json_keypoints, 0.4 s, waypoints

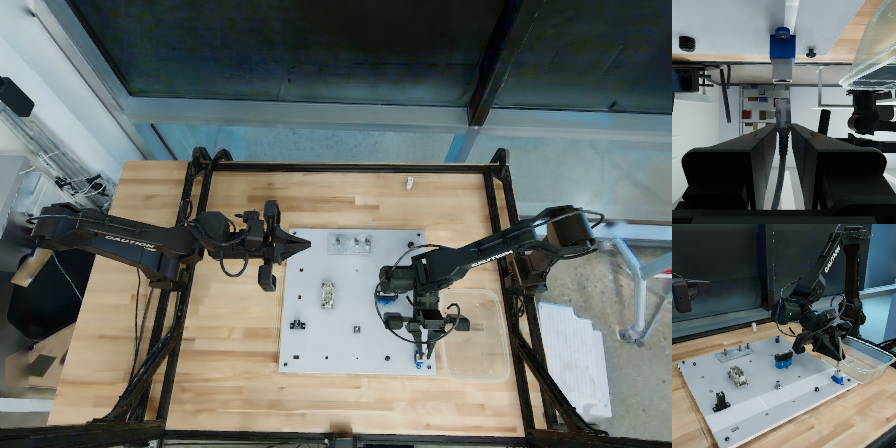R 277 190 103, 1 91 -42, -100 0 -1, 12. Camera 467 306 1038, 2 -43 -90, -100 -2 -1
{"arm": {"points": [275.8, 81.3, 154.0, 292.7, 190.0, 103.4, 260.9, 190.1, 103.0]}}

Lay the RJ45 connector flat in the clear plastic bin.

{"arm": {"points": [208.5, 78.9, 207.4, 219.3, 149.8, 110.7, 199.3, 150.0, 110.7]}}
